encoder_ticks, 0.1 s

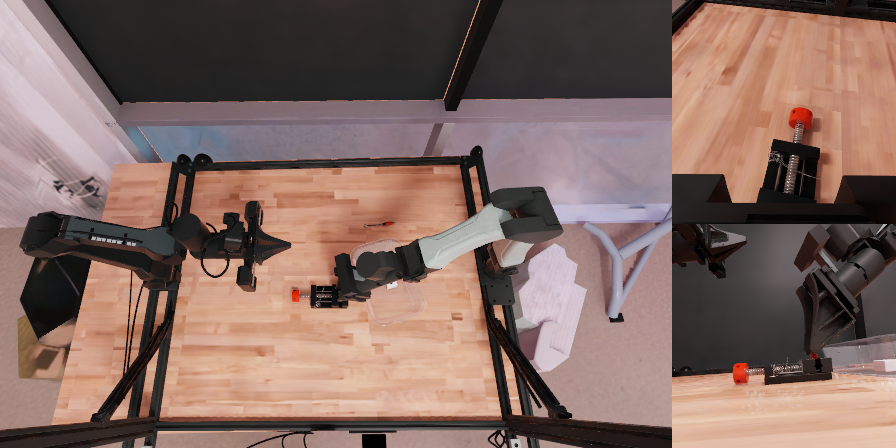R joints 10 100 48 14 0 0, 425 71 51, 78 13 -61, 17 -99 1, 28. Camera 447 323 1062, -1 -41 -91, -100 1 1
2157,3183,2595,2210,2046,2043,28

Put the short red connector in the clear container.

2156,3189,2595,2216,2043,2046,28
